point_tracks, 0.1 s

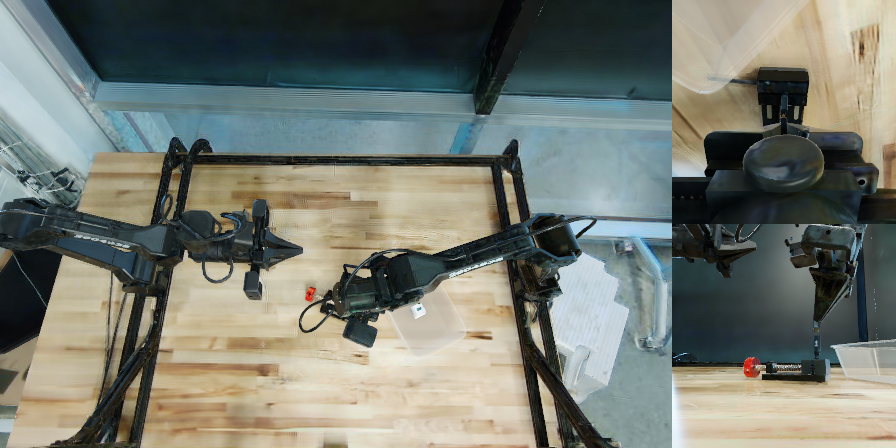R 53 174 934, -29 30 91, -34 86 -39, 6. Camera 1026, 0 -42 -91
0: (381.5, 295.6, 0.825)
1: (362.1, 298.0, 0.939)
2: (358.2, 309.2, 0.929)

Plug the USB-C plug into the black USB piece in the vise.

0: (381.5, 296.4, 0.829)
1: (361.9, 300.0, 0.942)
2: (359.0, 308.5, 0.935)
